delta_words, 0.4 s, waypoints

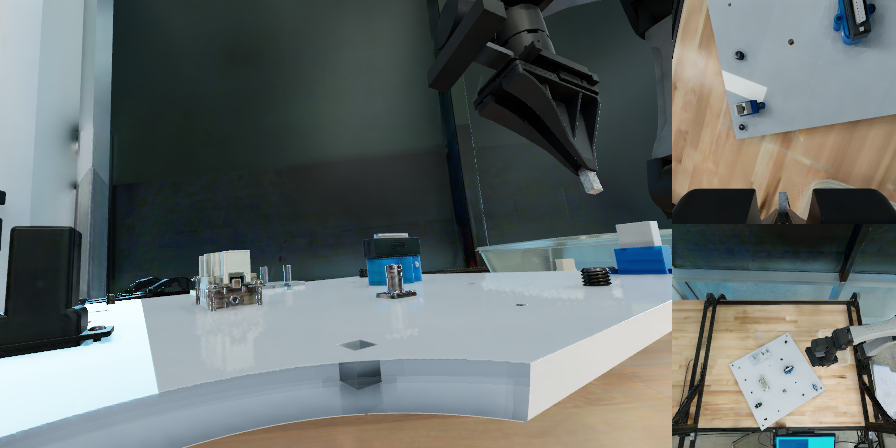R 252 -82 295, -16 94 -32, -32 25 91, 7. Camera 50, 1 -13 99, 100 7 0

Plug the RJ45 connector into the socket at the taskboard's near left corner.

R left 45 up 5 near 60 tipnear 9 ccw 10 tipleft 5 close 7
